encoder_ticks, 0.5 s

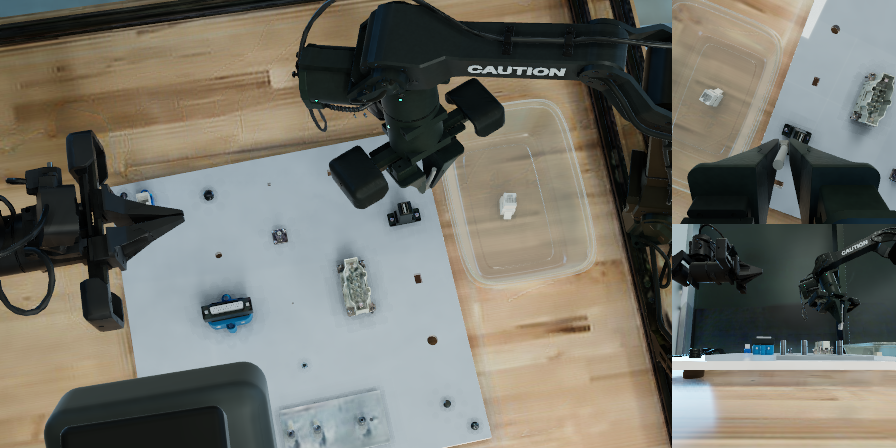R joints -18 103 87 -86 -14 46, 279 -46 140, -13 30 -95, 91 40 1, 8. Camera 432 325 1271, -4 -29 -96, -99 14 0
1840,3220,3037,1065,1886,2574,8

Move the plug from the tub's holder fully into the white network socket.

1822,3378,3255,1042,1789,2794,0
